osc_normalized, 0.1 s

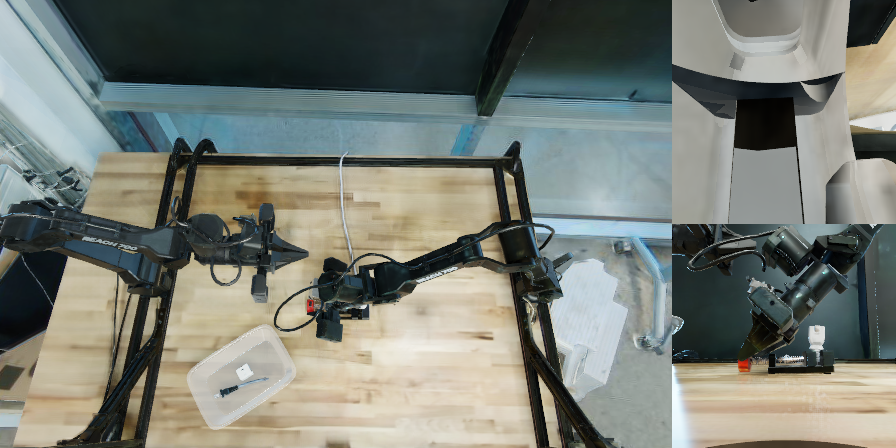R 531 47 29, 68 -1 -73, 7 100 5, 44. Camera 472 295 1025, 1 -42 -91, -100 -2 0

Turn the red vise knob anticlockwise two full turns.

[0.002, 0.001, 0.002, -0.195, 0.014, 0.209, 0.04]
